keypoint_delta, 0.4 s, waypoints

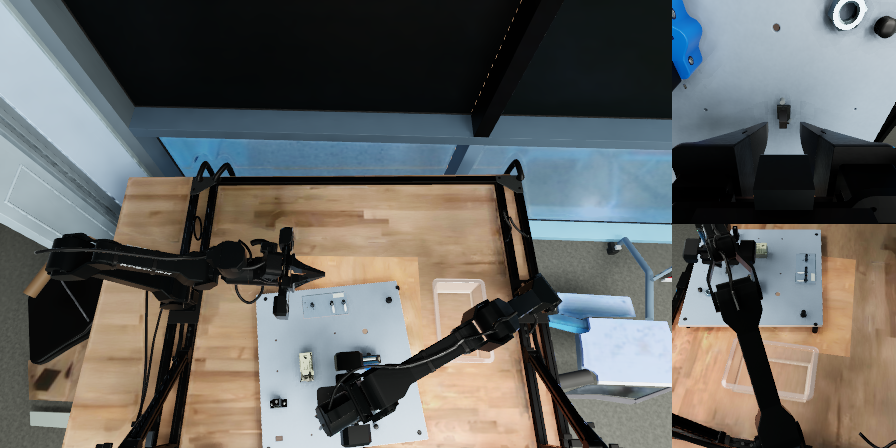R 6 1024 16, -29 96 -2, 9 0 -100, 27. Camera 1089, -1 91 41, 100 1 0

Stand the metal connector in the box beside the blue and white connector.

R497508498500500498499500507
